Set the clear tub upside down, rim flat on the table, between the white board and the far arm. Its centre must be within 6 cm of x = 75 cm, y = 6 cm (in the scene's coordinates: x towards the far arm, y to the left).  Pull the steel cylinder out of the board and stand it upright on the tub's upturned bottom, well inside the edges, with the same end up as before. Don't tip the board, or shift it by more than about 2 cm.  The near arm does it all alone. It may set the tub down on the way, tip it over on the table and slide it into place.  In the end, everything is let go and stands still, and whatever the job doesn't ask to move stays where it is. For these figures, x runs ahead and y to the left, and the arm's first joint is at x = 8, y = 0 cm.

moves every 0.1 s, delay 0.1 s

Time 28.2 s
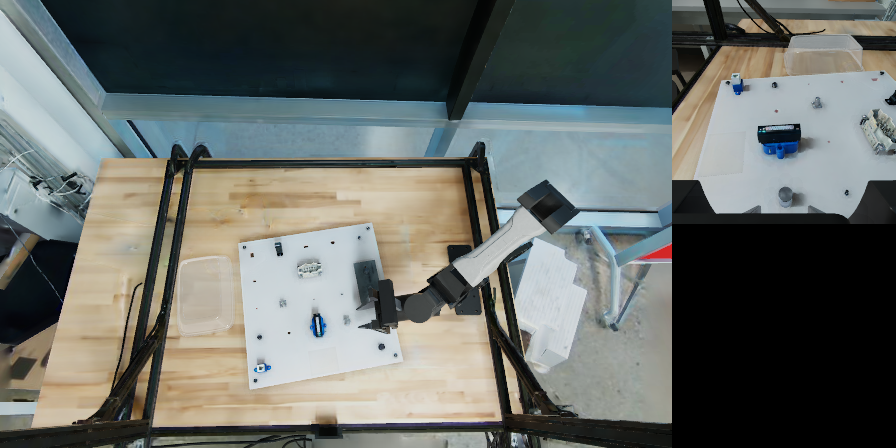C566 R524747299410544493492499600040

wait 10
R494505500
R486510499
R479518499500499500494
R474520498499499502494
R476516497497498504494
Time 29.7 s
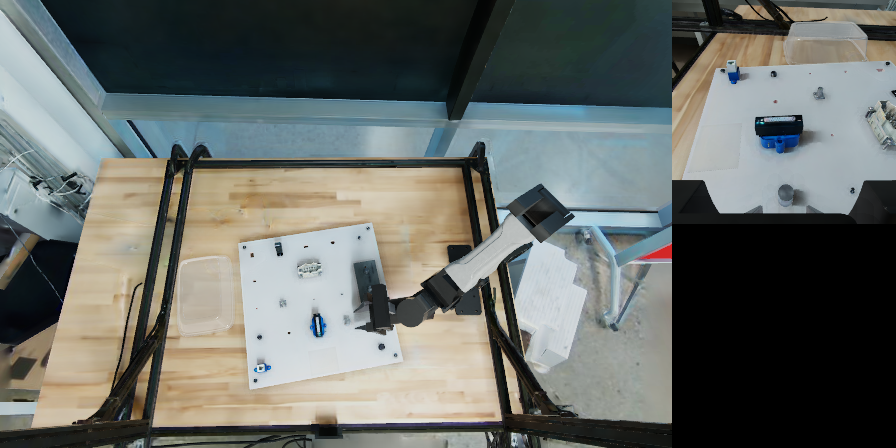C566 R522754299412547495493497600034

R481512496497498505500
R487503496497497505500
R490496497497498505500
R494495500498498503500
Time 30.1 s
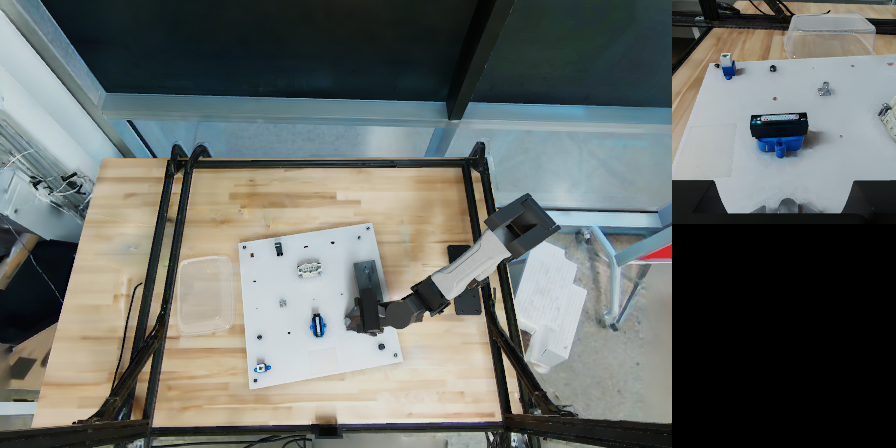C566 R518759298411546494492498600031

R496497501
R497499502
R497499502
R498500502
